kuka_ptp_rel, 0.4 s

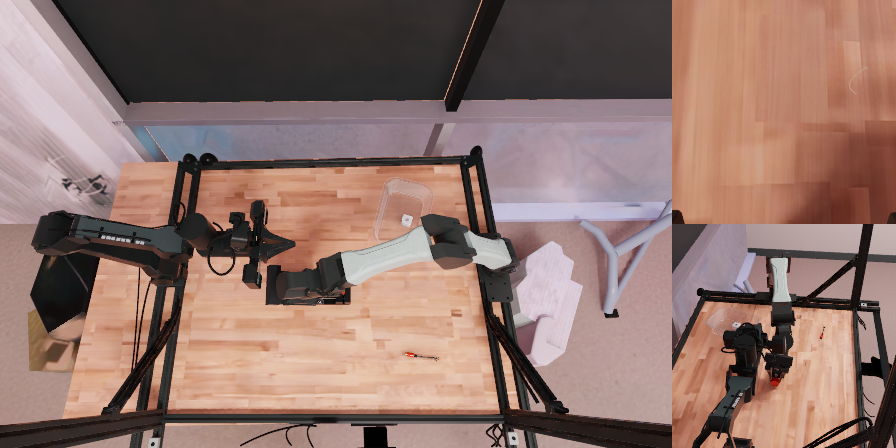R joints 10 136 110 -34 12 6, 535 68 29, 52 -11 -85, -1 -99 12, 29. Camera 452 314 1067, -1 -39 -92, -100 1 0

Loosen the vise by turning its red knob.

PTP_REL {A1 -5.63, A2 -1.34, A3 -3.72, A4 4.09, A5 -16.06, A6 3.64}
GRIP(16.5)
